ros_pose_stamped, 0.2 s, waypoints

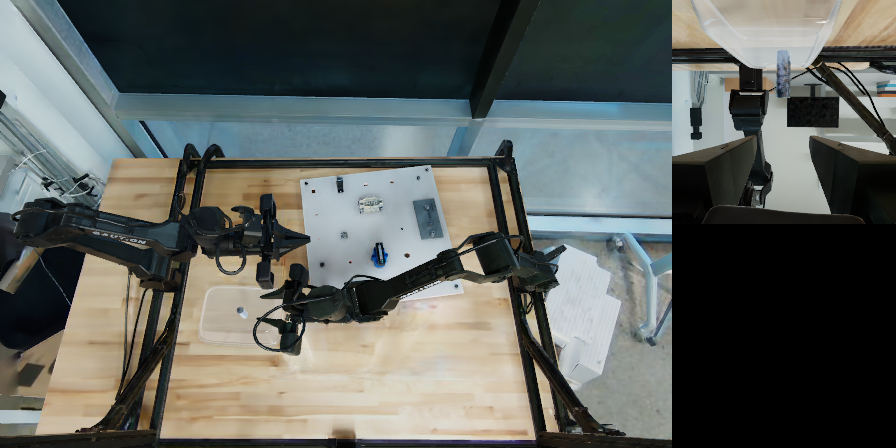R 639 93 148, 96 -8 -26, 8 100 -1, 43. Camera 472 308 1024, 1 -43 -90, -100 1 -1
pose: {position: {x: 0.6389, y: 0.0929, z: 0.1482}, orientation: {x: 0.031, y: 0.792, z: -0.028, w: 0.609}}
gripper: {position: 0.0430}

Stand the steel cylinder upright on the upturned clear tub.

finished: true
